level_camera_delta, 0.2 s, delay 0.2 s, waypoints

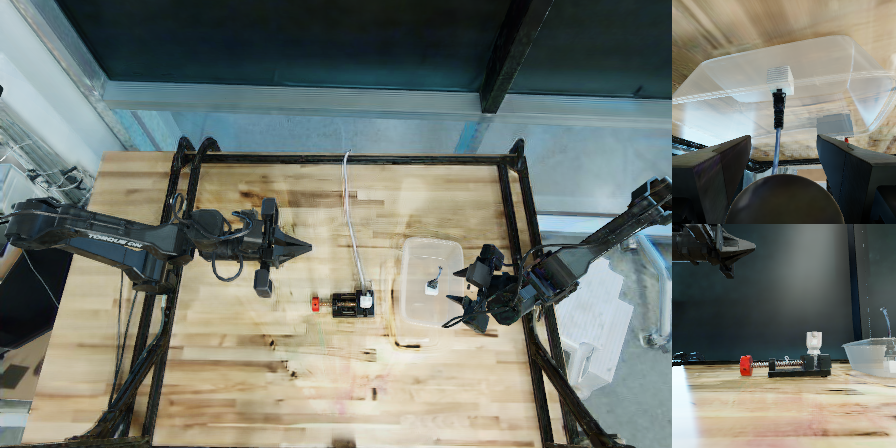R 266 943 275, -65 72 26, -37 0 -93, 53. Camera 1040, 0 91 41, 100 0 0

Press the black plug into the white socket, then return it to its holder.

R495510505501499499499
